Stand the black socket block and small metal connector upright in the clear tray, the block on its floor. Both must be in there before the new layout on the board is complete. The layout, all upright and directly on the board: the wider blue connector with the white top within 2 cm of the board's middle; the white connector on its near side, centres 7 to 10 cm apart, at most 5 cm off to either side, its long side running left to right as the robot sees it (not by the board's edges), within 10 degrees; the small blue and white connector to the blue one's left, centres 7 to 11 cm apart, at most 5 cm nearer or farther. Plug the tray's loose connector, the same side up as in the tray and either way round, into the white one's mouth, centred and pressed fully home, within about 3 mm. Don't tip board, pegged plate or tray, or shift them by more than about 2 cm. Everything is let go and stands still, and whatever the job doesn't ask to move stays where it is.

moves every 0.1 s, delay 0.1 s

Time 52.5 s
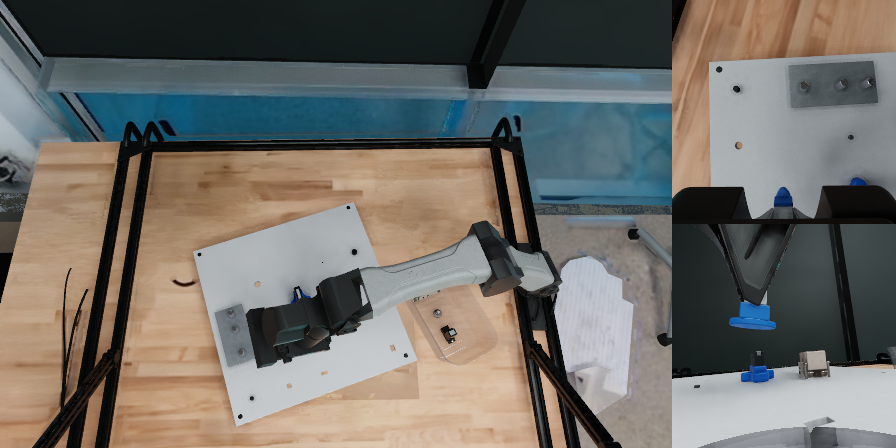C566 R488741294460591489473500596014

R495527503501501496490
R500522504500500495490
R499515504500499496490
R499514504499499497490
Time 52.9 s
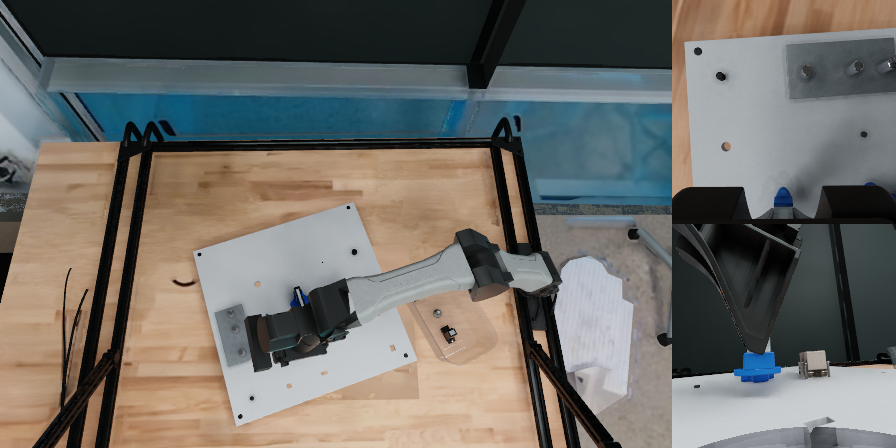C566 R488749294465593491474499596014

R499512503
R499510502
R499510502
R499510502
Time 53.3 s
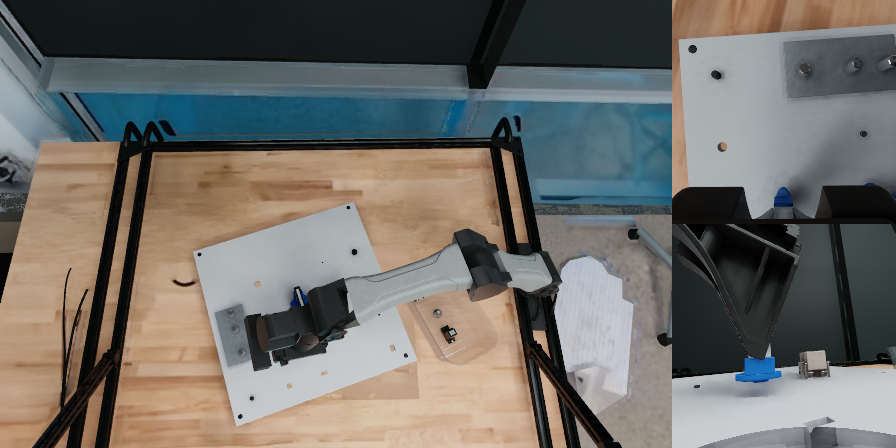C566 R488749295466594492474499597014

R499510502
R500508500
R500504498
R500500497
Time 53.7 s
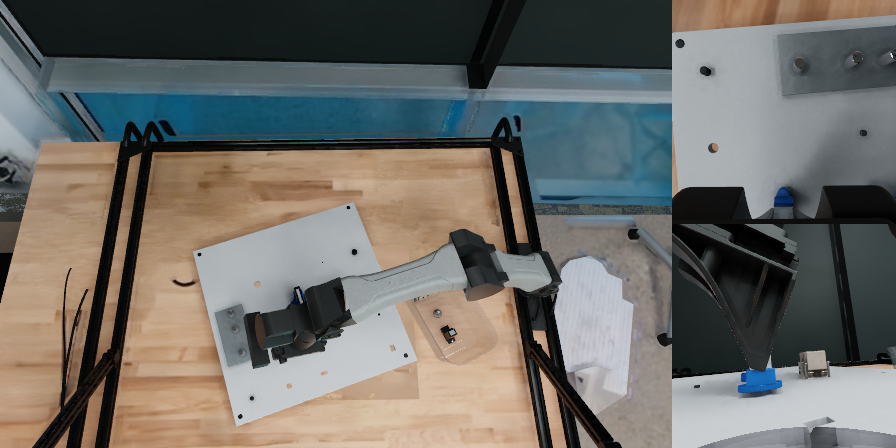C566 R488752296468594492475500597014

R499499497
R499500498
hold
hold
